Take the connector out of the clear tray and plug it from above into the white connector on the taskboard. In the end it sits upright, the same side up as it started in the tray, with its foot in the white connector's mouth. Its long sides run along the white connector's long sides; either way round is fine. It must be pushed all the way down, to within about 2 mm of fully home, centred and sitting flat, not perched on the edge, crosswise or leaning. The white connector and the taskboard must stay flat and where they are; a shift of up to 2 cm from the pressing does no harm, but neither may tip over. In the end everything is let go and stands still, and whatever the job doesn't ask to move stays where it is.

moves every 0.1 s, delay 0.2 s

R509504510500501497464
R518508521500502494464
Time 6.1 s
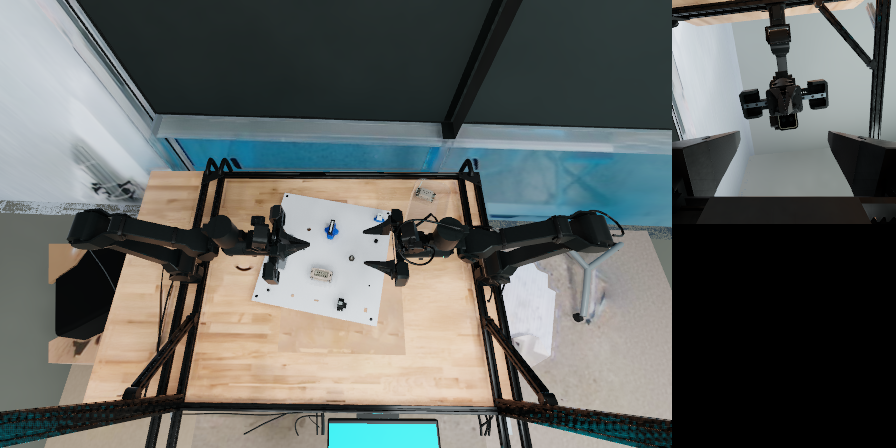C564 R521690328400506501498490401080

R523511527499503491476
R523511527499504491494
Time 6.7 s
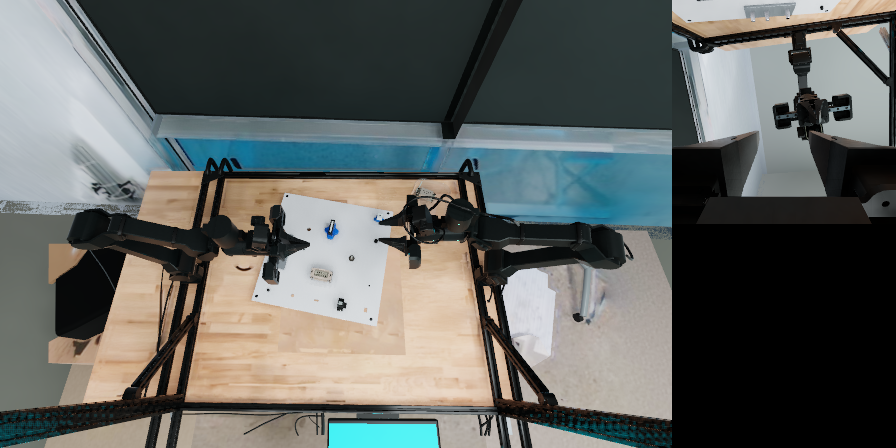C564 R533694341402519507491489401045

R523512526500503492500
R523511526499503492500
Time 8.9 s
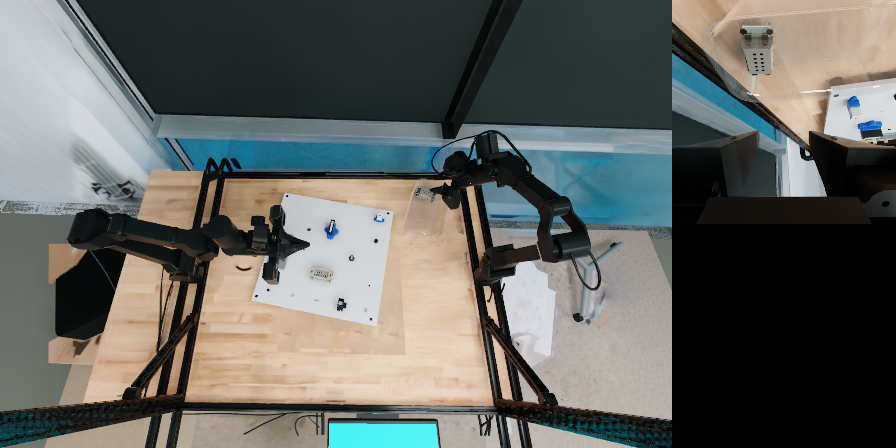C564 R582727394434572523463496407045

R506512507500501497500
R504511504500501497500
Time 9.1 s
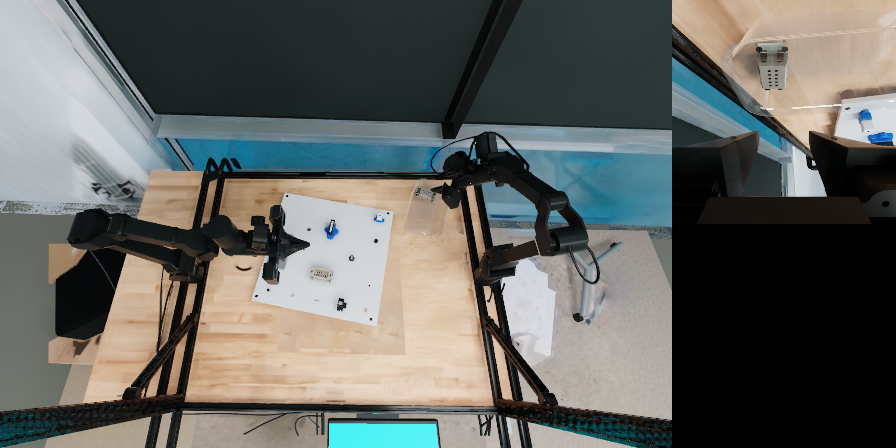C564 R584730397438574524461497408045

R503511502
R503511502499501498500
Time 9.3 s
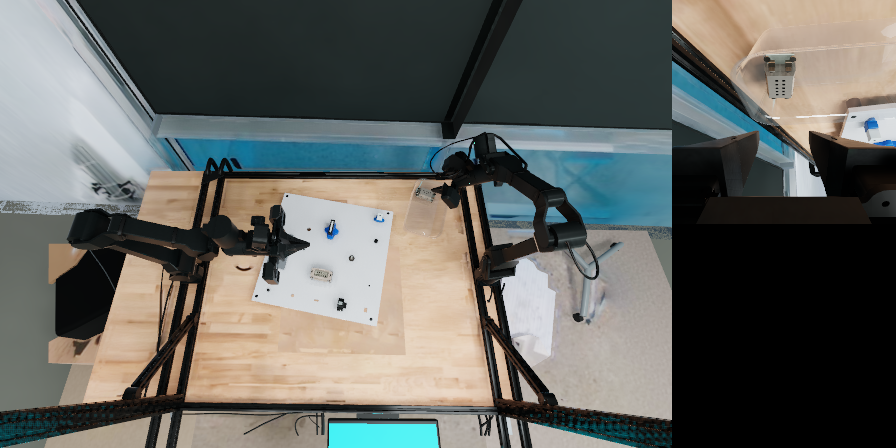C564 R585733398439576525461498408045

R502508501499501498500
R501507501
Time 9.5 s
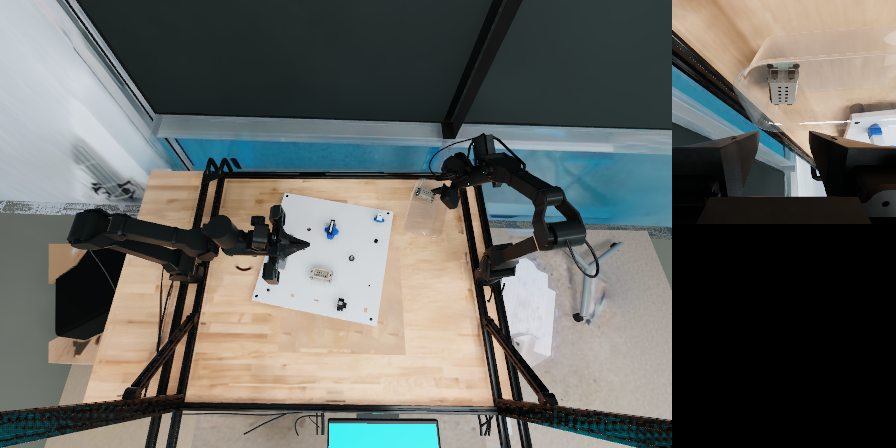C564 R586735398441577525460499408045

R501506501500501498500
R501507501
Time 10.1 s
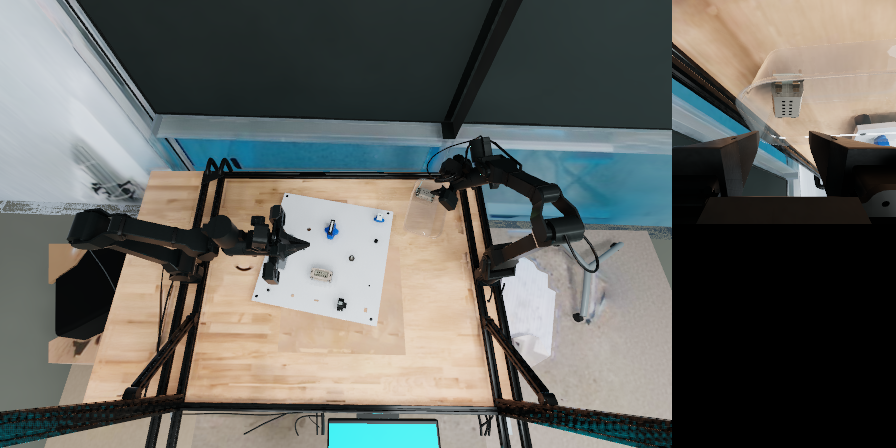C564 R586738399443578525459500409045

hold
hold
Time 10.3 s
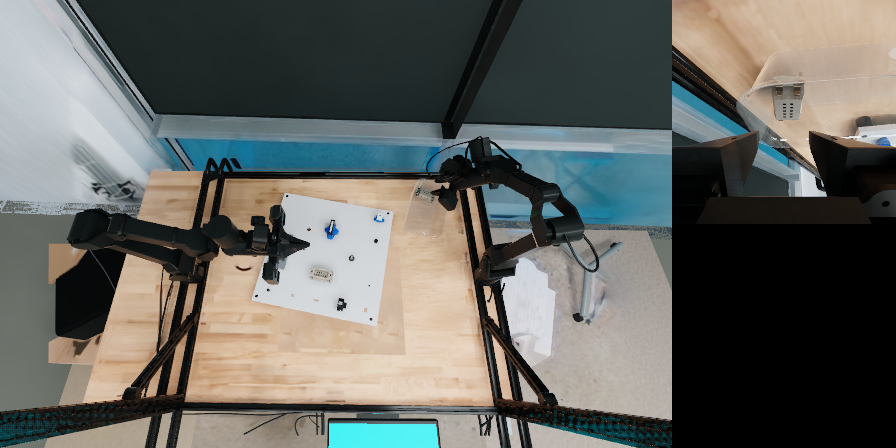C564 R587739399444579525458500409045

R497505499
R494512497
R494516497
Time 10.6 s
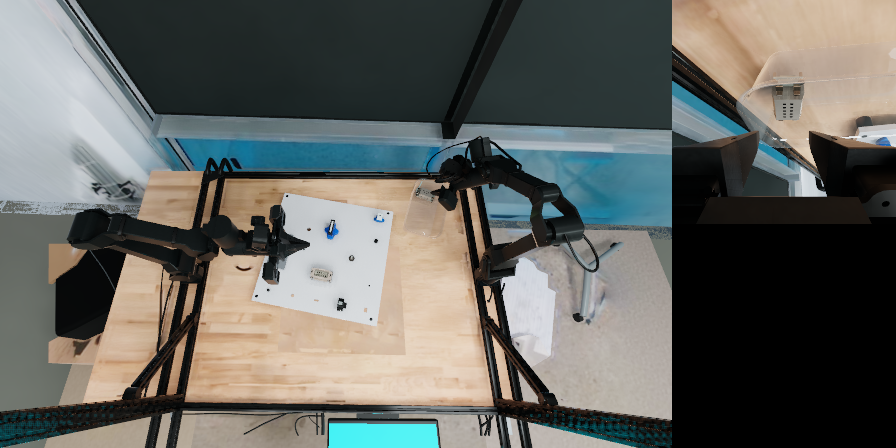C564 R587739399444579525459500409045

R495514500
R496510501
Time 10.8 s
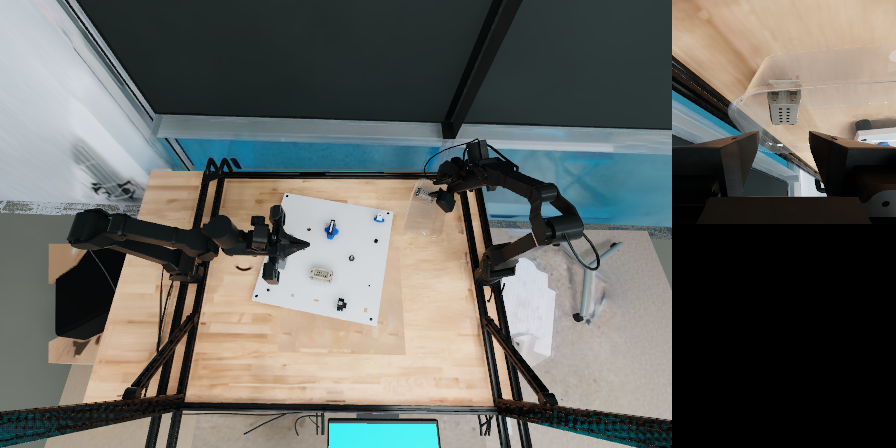C564 R585742398444579525459500409045

R498508501
R498508501
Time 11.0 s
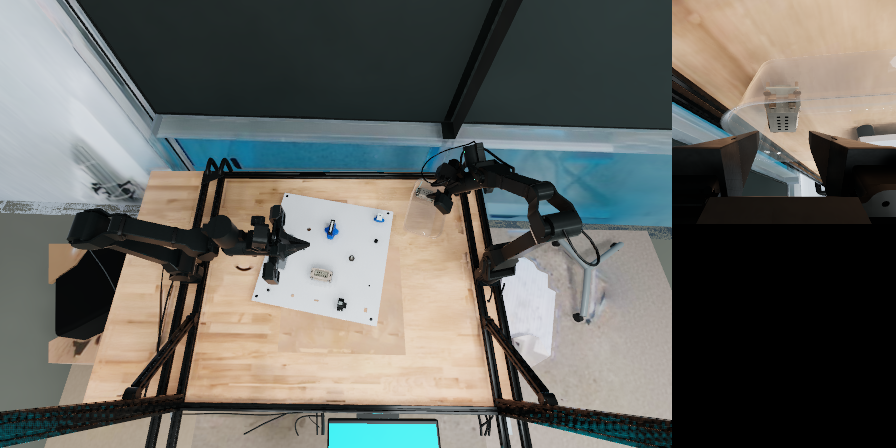C564 R584744399444579525459500409045

R498507501
R498506500
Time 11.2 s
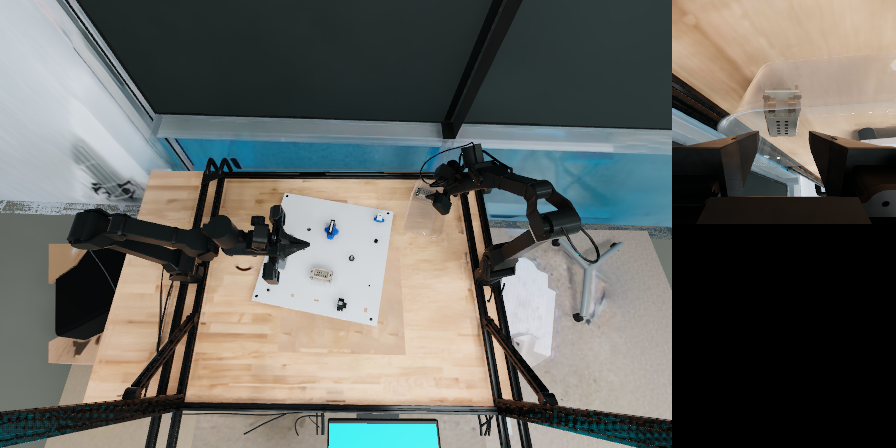C564 R584746399444579525459500409045

R499506500
R499506500
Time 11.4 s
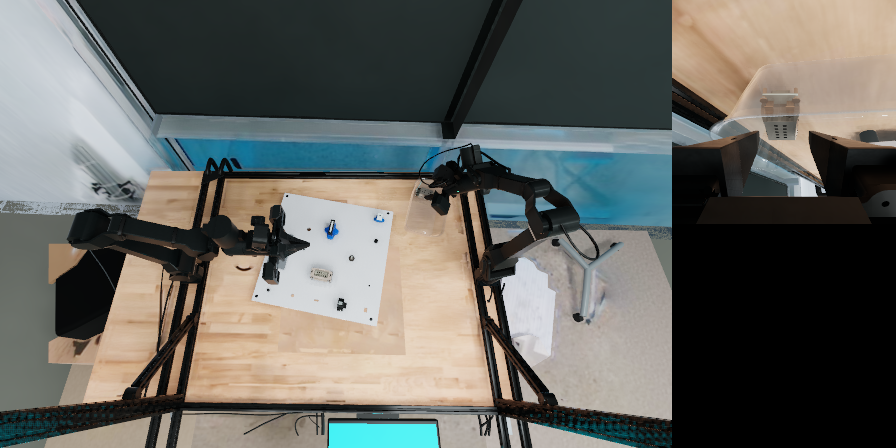C564 R583747399444579525459500409045

R499506500
R499504500499500500460
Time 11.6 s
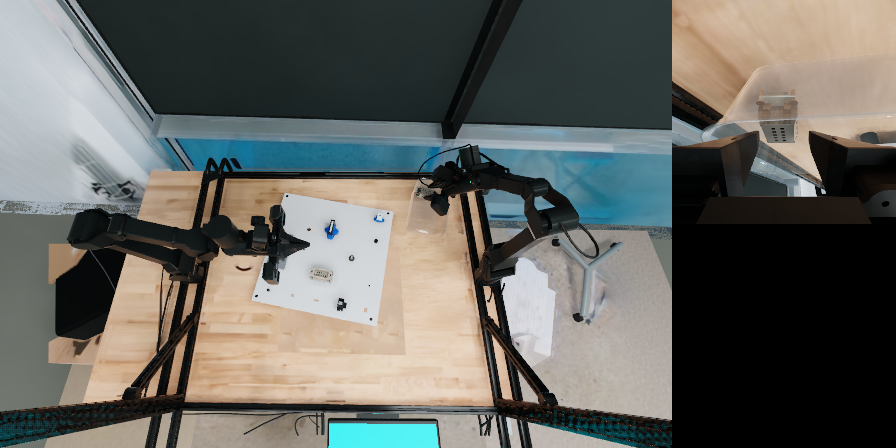C564 R583748399444579525459500409045

R500502500499500500460
R500501500499500500468
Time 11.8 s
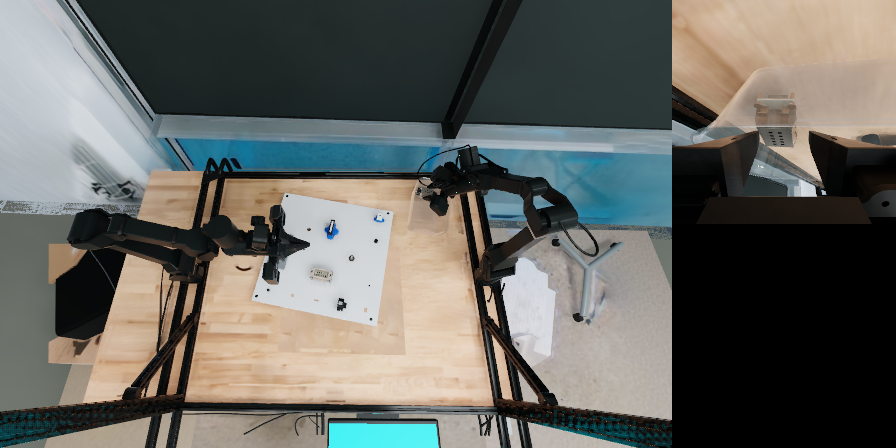C564 R583749399444579525459500409039

R500501499499500499468
R500501499500500500468
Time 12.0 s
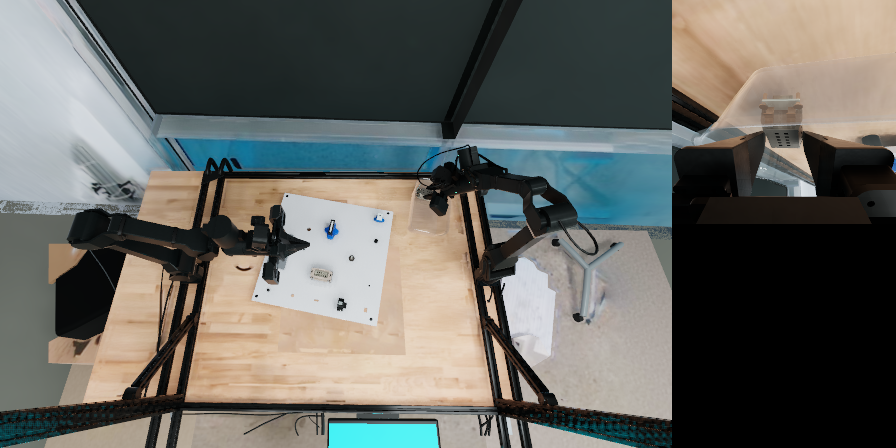C564 R582749399444579525459500409033

hold
hold
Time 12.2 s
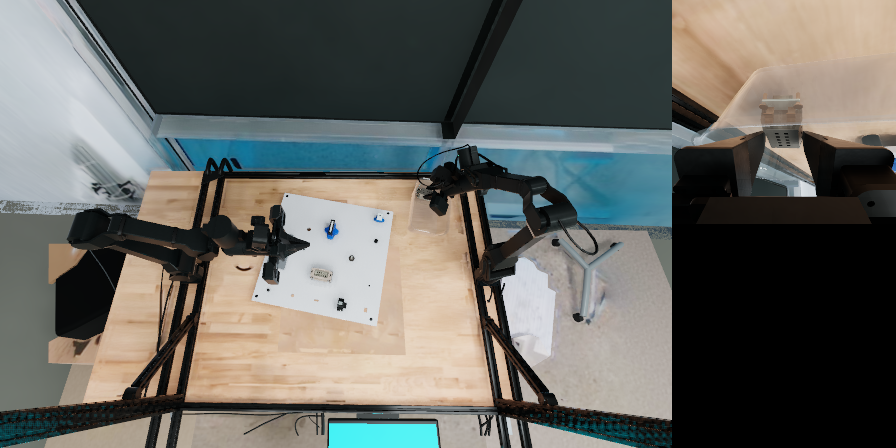C564 R582749399444579525459499409033

hold
hold
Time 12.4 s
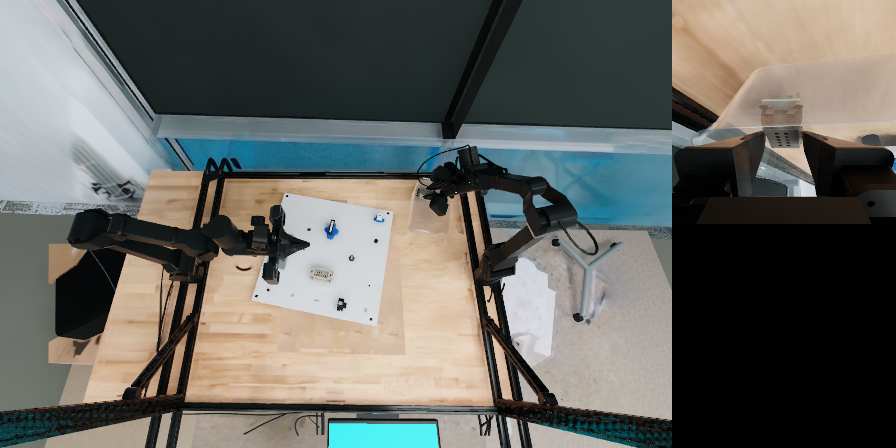C564 R582749399444579525459500409033

hold
R500476500
R501452500
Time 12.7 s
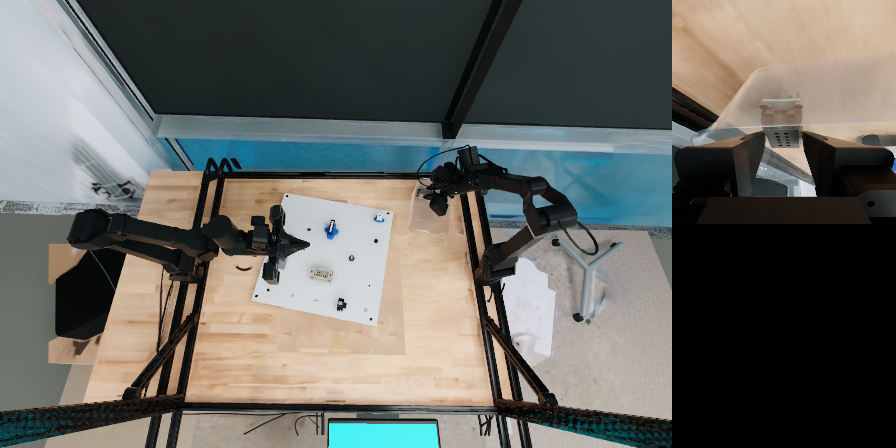C564 R582749399444579525459500409033

R490445492
R479453483
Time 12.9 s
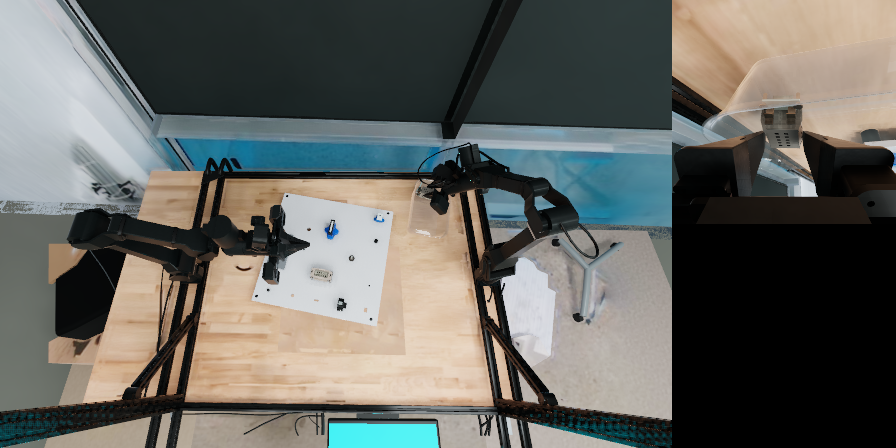C564 R583744399444579525459499409033

R472468479
R473480479500499500490
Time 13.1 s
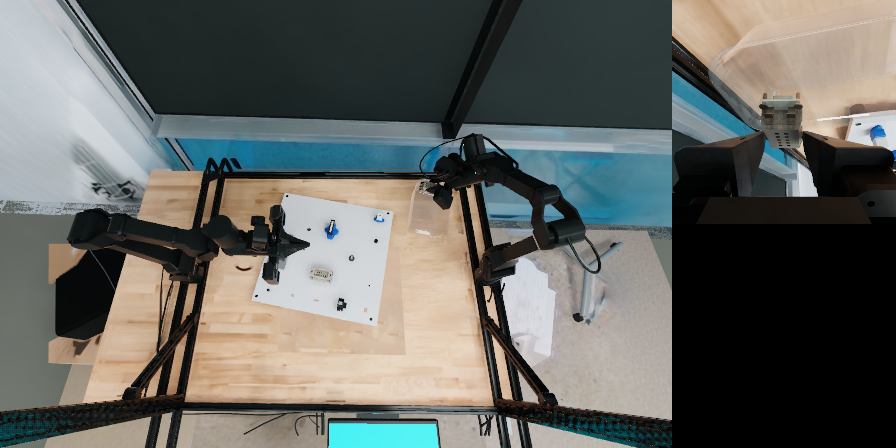C564 R580733397444579524459499409033

R473487478
R483491486
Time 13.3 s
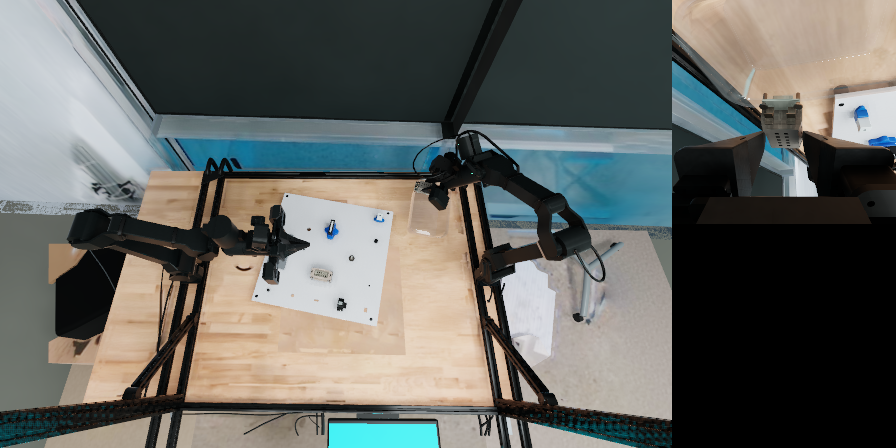C564 R575728393444580524459499409033

R483493487501499501490
R477494482501498501490
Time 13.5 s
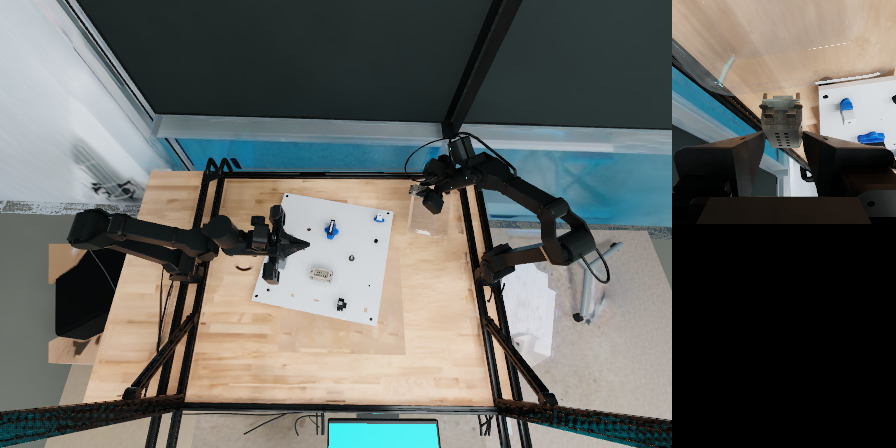C564 R570726389445580523460499408033

R471493476500497501490
R482495485
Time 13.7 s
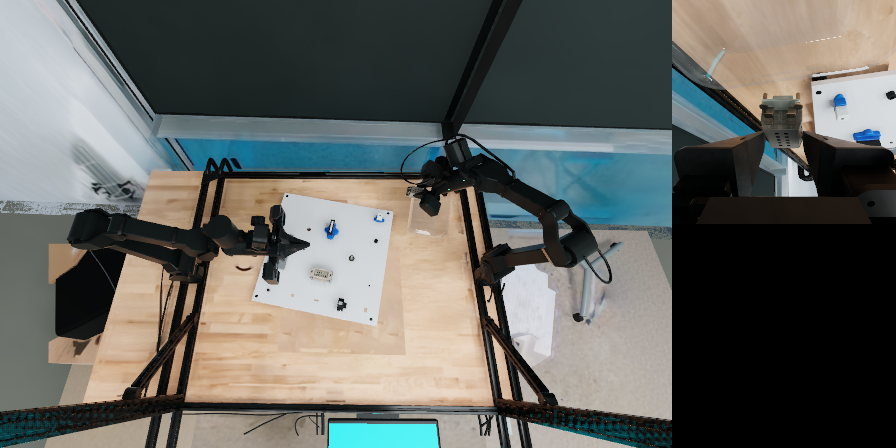C564 R566725386444580523461499408033

R482495486
R477495482501498501490
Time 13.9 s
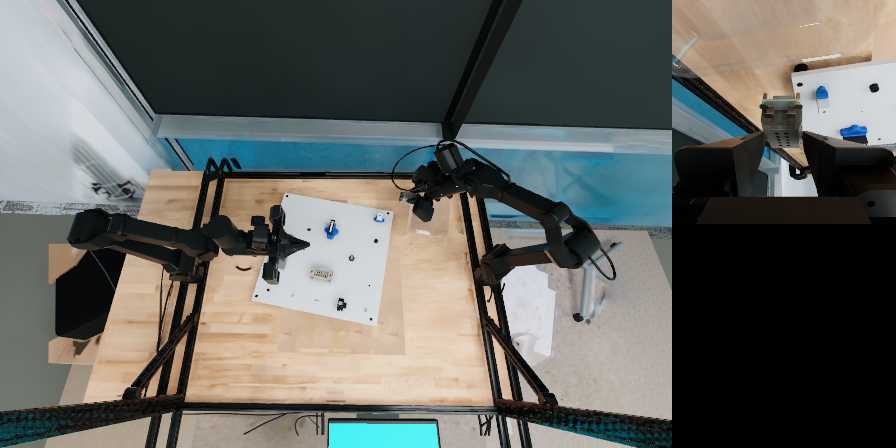C564 R561724382444580521462498407033

R471495477
R481496486
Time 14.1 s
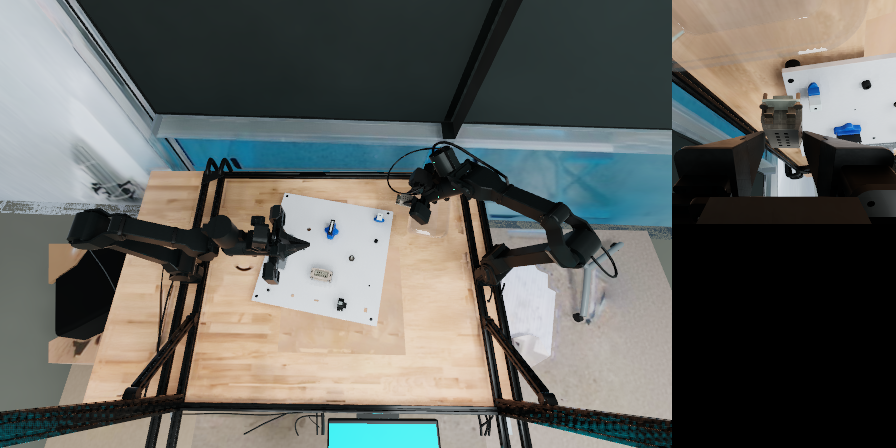C564 R558724379444580521463499407033

R481497486501498501490
R477497482
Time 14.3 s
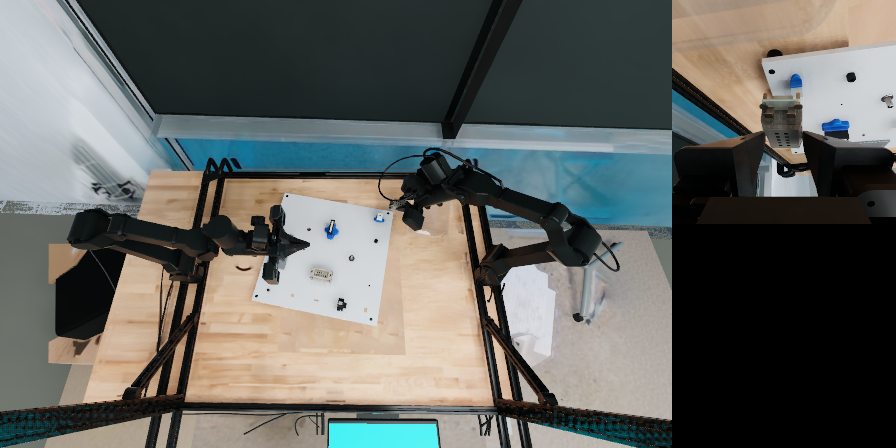C564 R552723374443580521465499406033

R470497476500497501490
R481497486
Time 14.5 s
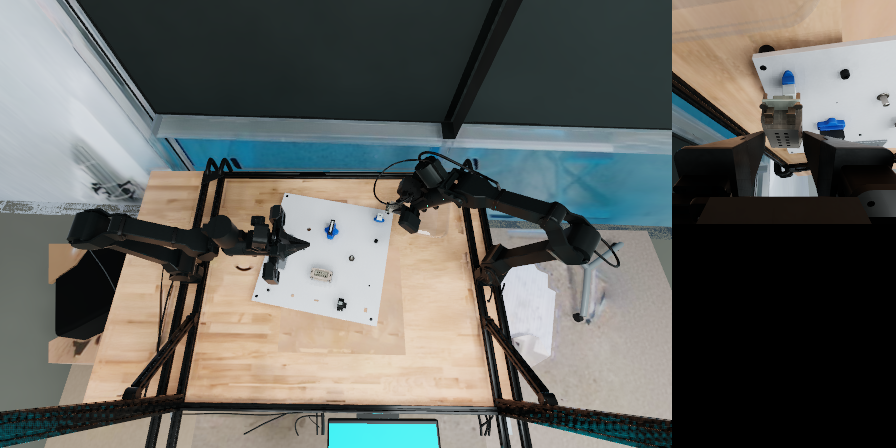C564 R549723372443580520466500406033

R481497485500498501490
R476498480
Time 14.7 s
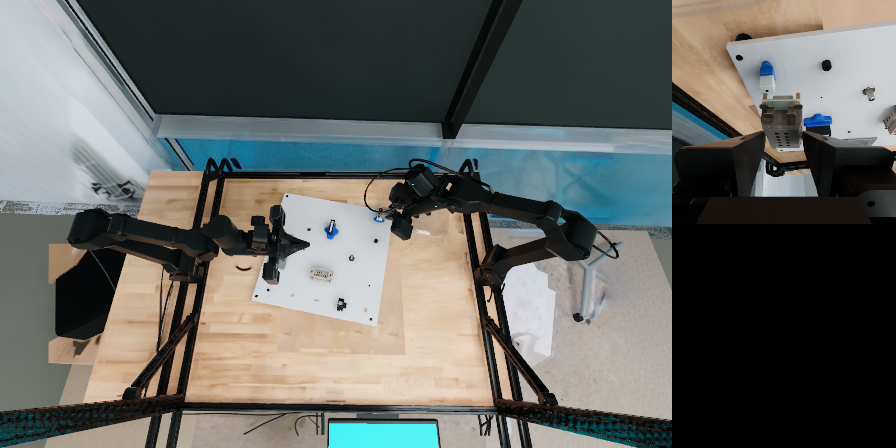C564 R543723367443580519467499406033

R470499475501498501490
R481498486
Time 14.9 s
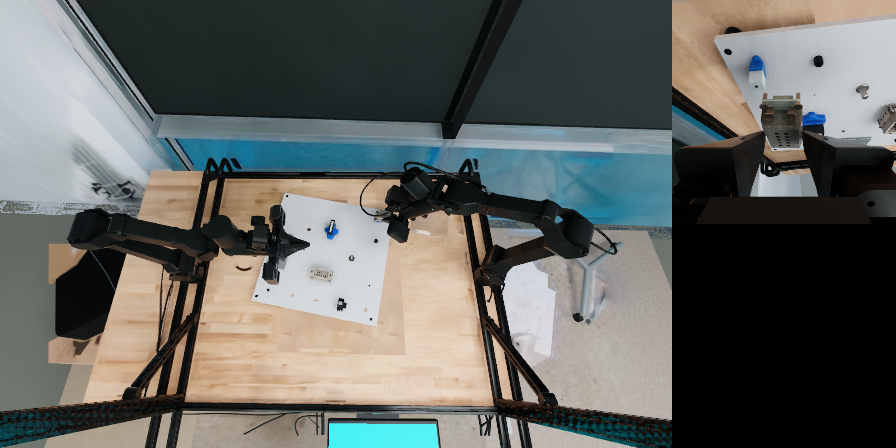C564 R540723364443580518468499405033

R481498486500498501490
R477499482
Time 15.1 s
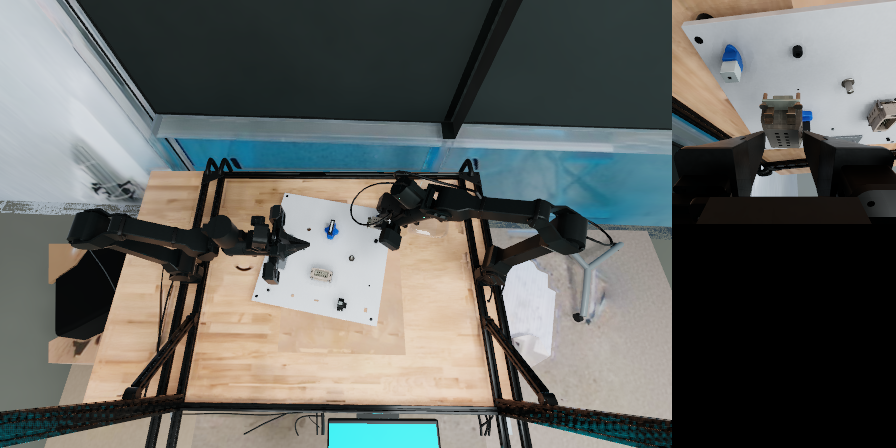C564 R535723360442580518469500405033

R470500475500497501490
R480498485
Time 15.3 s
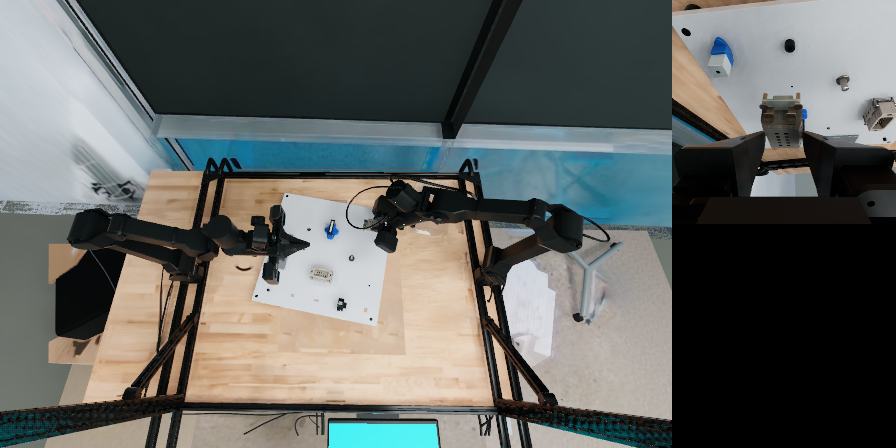C564 R531724357442580517471500404033

R481499486
R476500481500498501490
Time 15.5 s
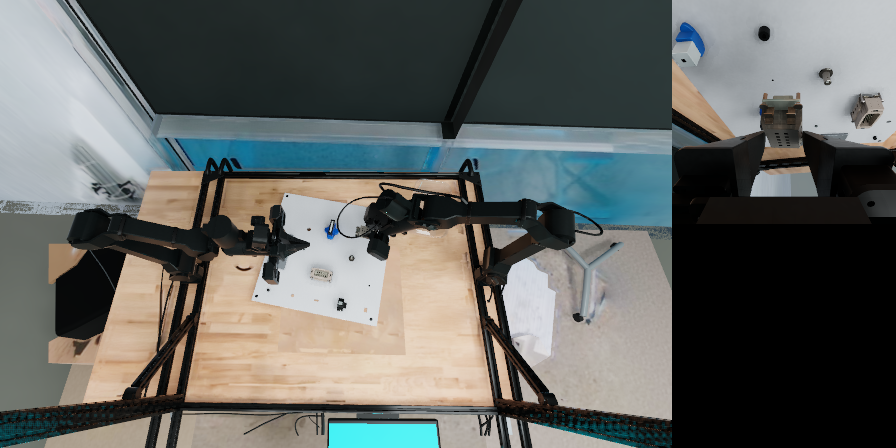C564 R526724352442580516472500404033

R471501475
R482500485
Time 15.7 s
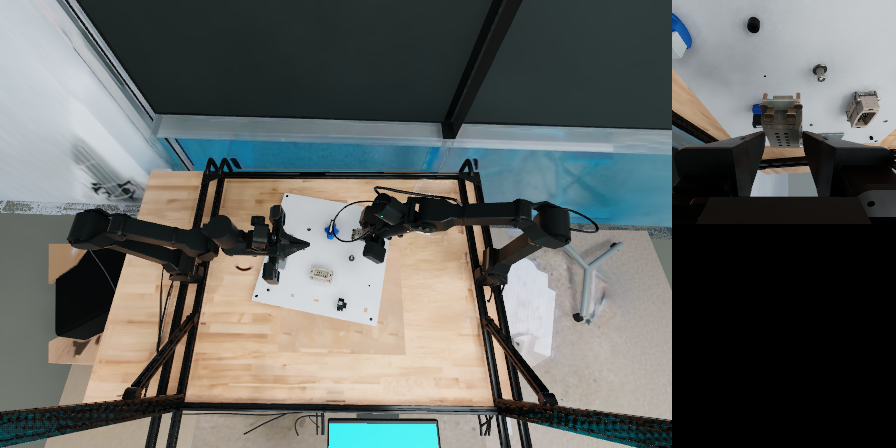C564 R522725350442580516473500404033

R481500485500498501490
R476502482
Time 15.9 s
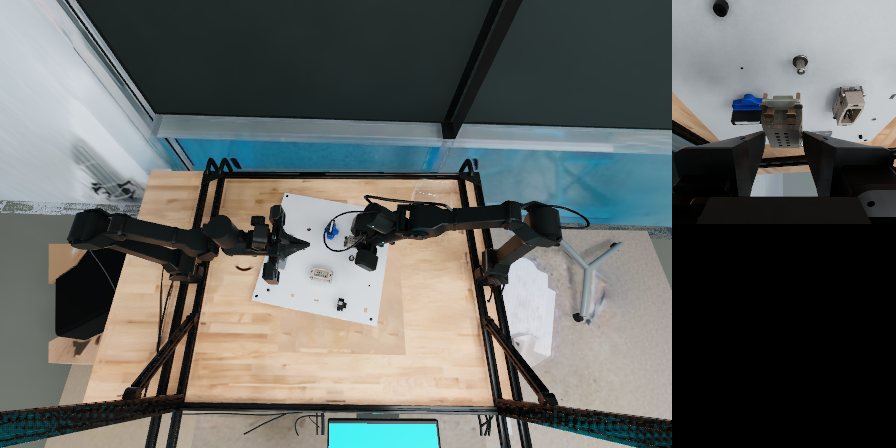C564 R517725345442580515475500403033

R470501476500497502490
R481499485
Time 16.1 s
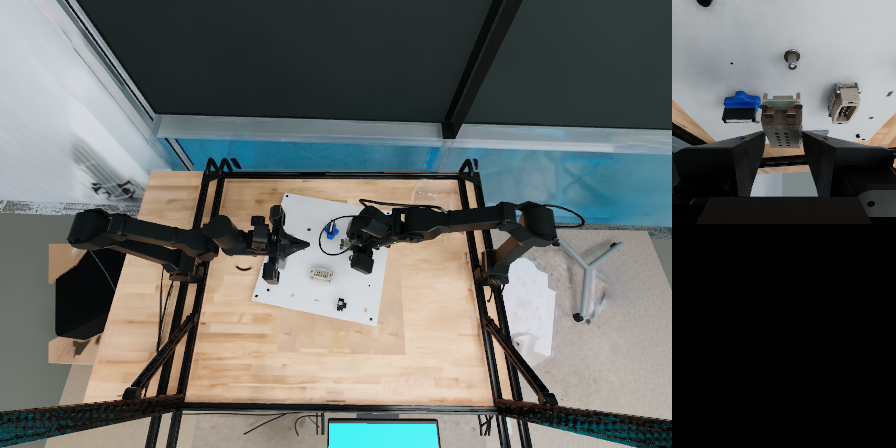C564 R513726343442580515475500403033

R482501485
R478502483
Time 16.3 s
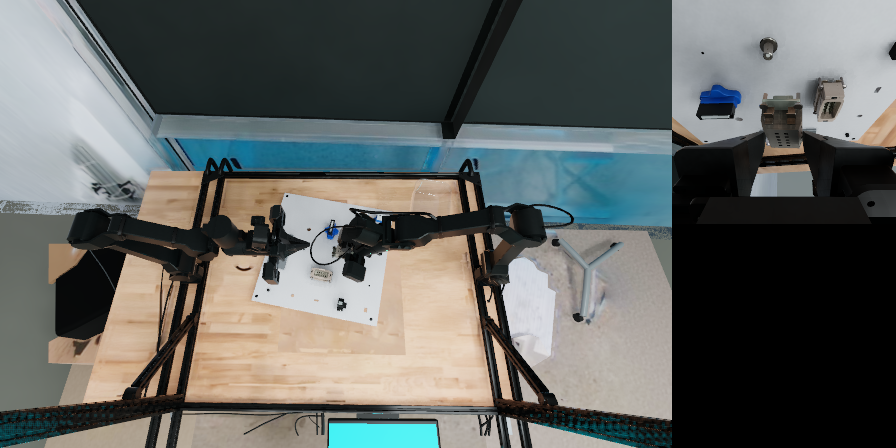C564 R508727338441579514477500403033

R477502482500499501490
R482502485
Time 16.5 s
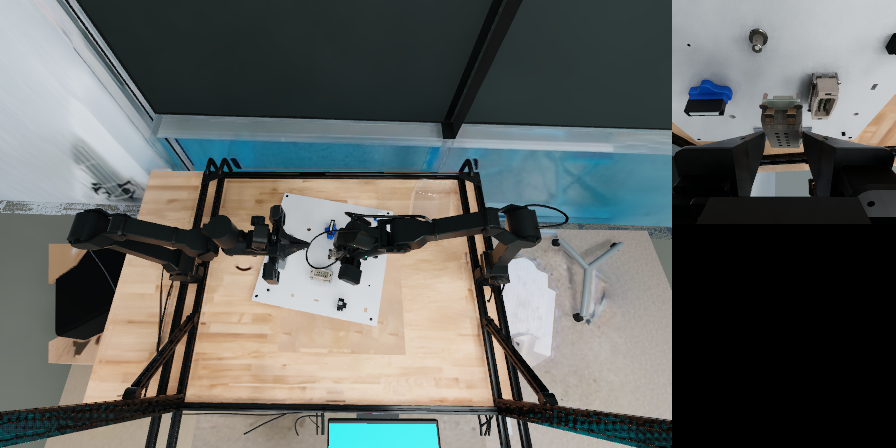C564 R505728336441579514478500403033

R488500491
R490499492
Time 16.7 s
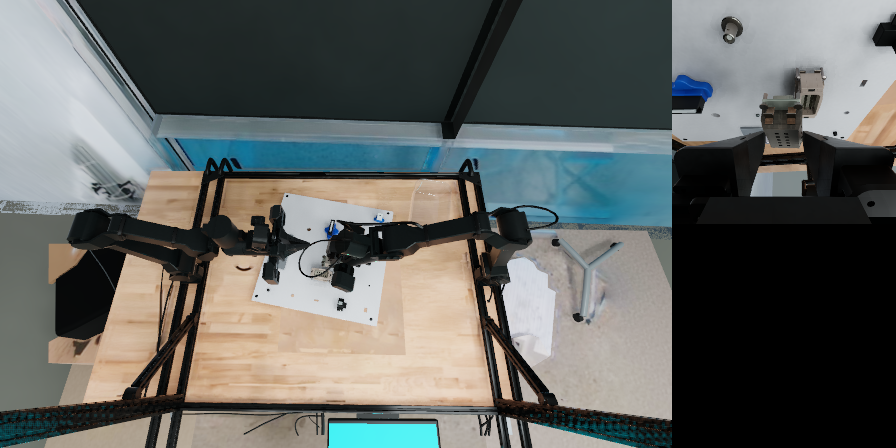C564 R501729332441579513478500402033

R490499493
R491501494
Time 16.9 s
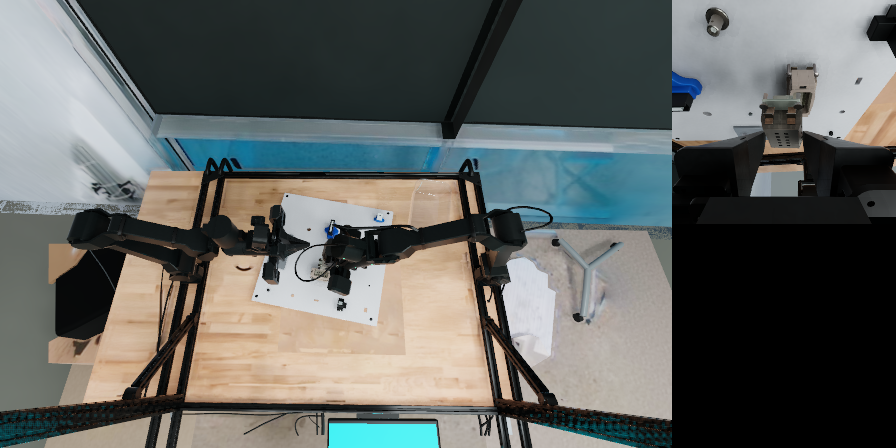C564 R499729330441579513478500402033

R493500494
R494499495
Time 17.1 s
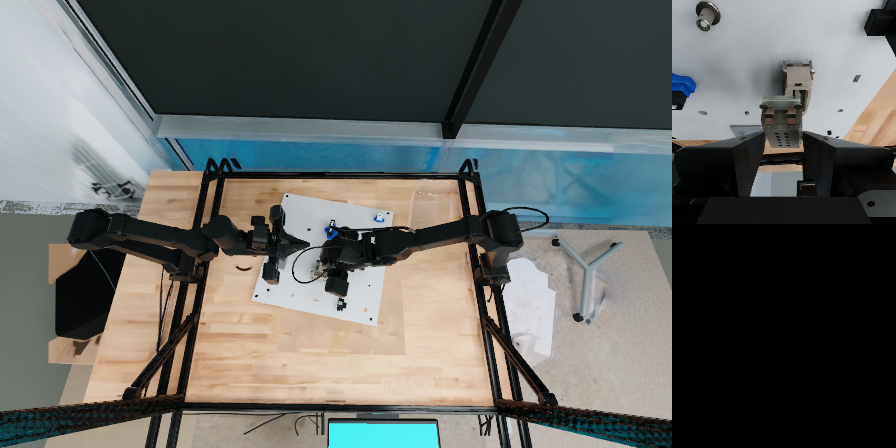C564 R497730329441579513478500402033

R494499496
R494499496
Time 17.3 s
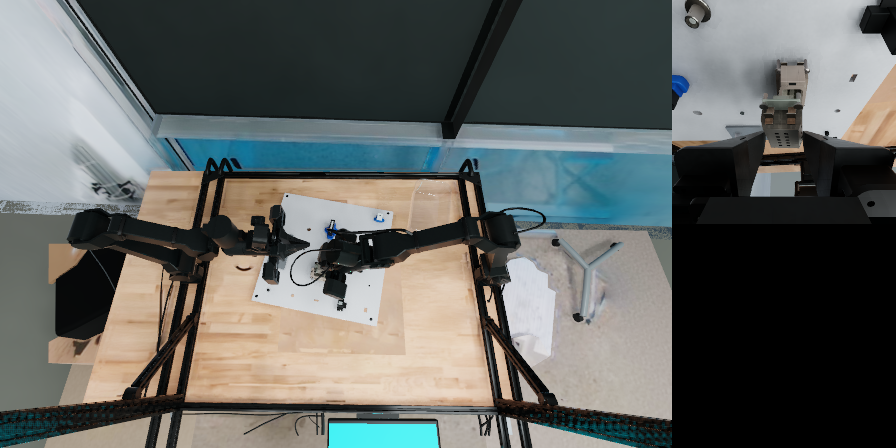C564 R496730328441579513478500402033

R494498496
R495498496
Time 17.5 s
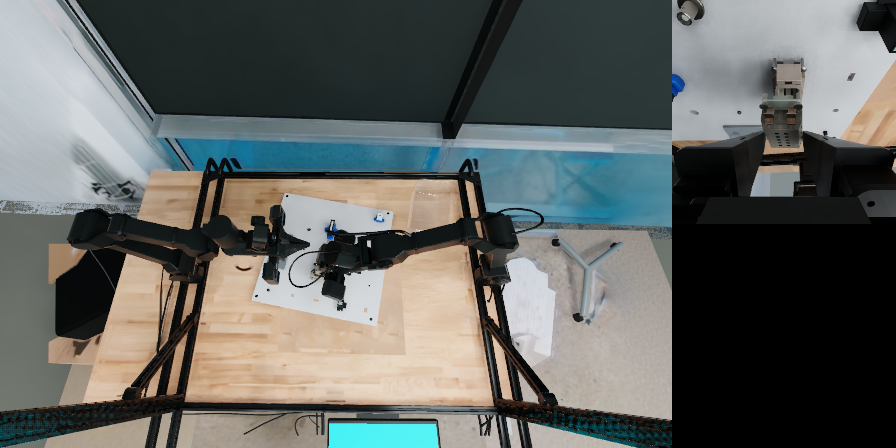C564 R495731327441579513478500402033

R497499497
R498497499
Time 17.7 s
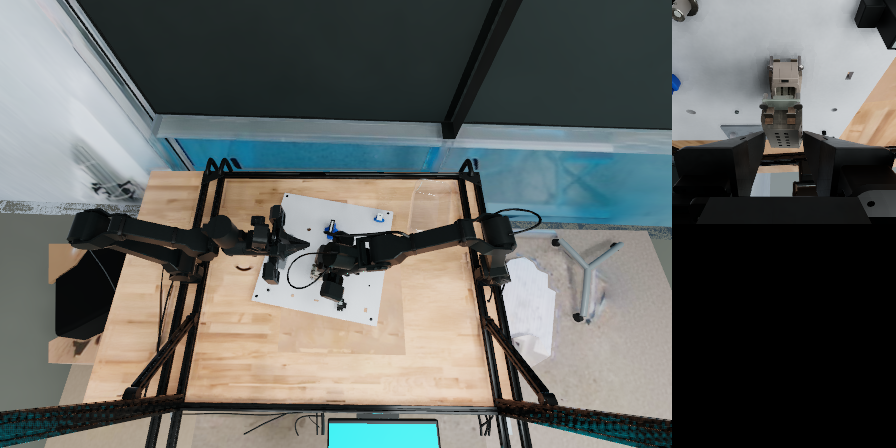C564 R494731327441579513478500402033

R499497500
R499497500
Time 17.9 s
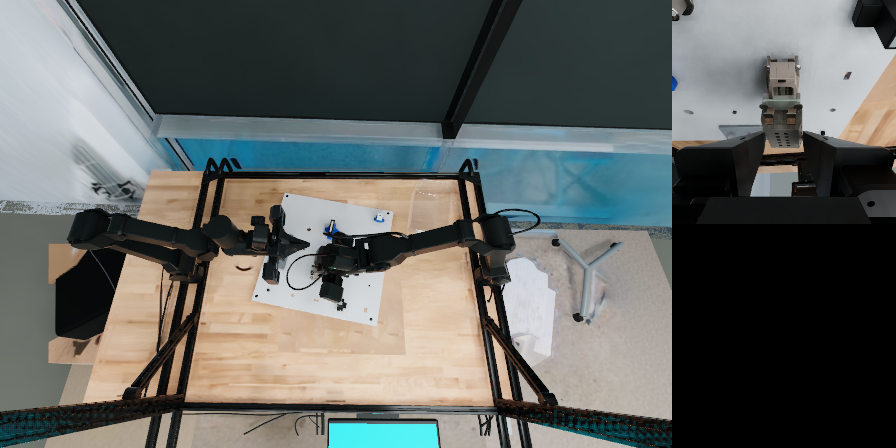C564 R494731326441579513478500402033

R499498499
hold
R499497500
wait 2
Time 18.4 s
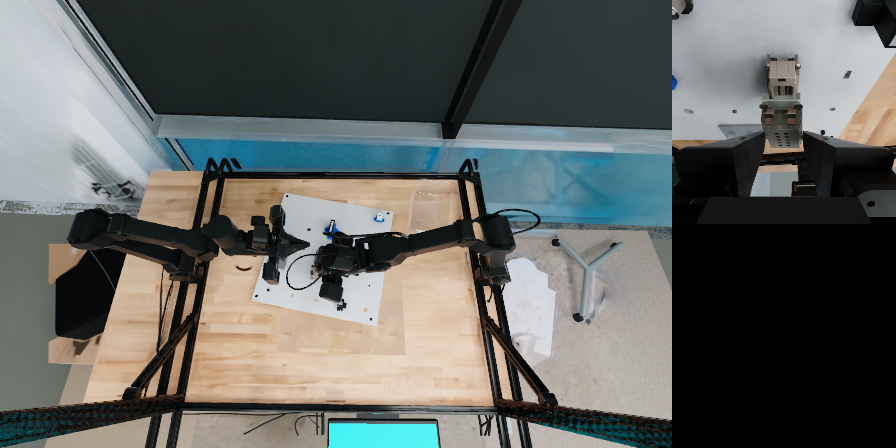C564 R493731326440579513478500402033

hold
hold
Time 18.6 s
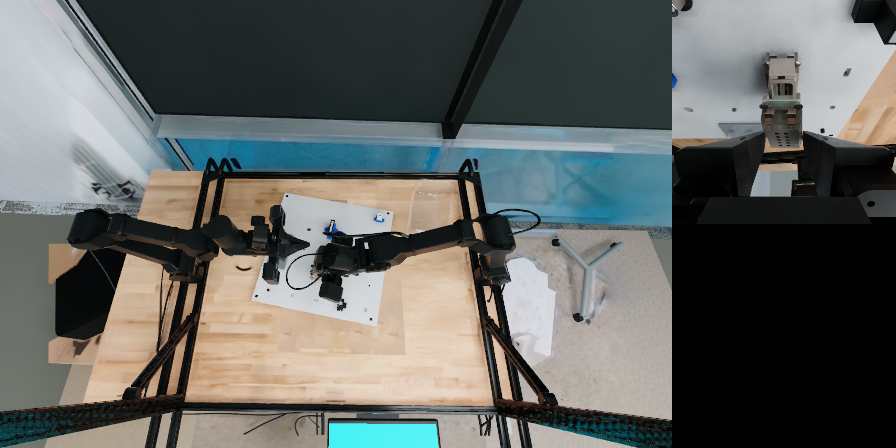C564 R493730326440579513478500402033

R500504500500505499490
R498505502499512499490
R498506501499509500490
